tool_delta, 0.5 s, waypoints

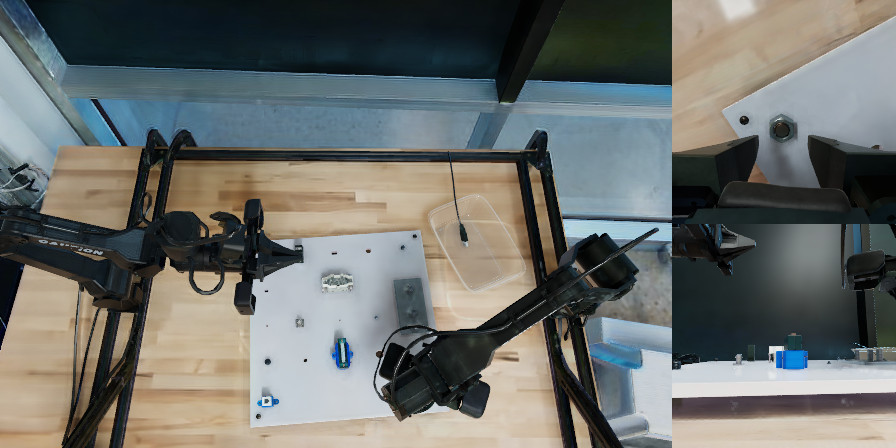R 172 973 125, -2 100 -1, -92 -1 40, 41. Camera 1044, 0 90 43, 100 -1 0

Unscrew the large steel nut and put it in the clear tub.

R501499529500500500499
